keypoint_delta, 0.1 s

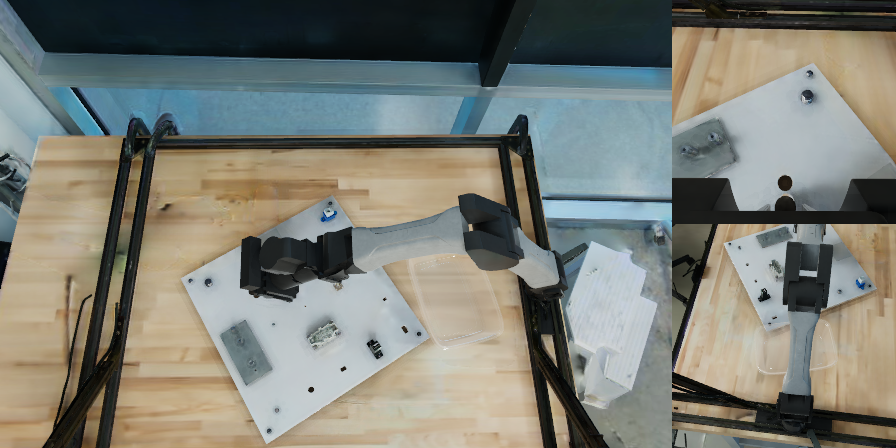R -125 1009 283, -71 70 -3, -4 0 100, 27. Camera 1072, 1 92 39, 100 -1 0

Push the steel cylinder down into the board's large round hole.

R498491500493493496492493505
